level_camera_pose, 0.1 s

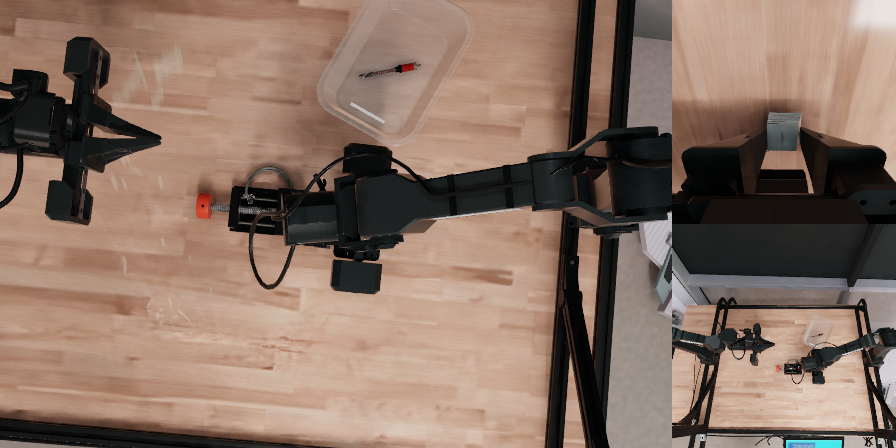R 23 1028 80, -11 99 1, -10 0 -100, 29. Camera 1054, 0 100 8, 100 0 0
R506757270489599501490500400029

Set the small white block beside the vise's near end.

R506758271490599501491500400000
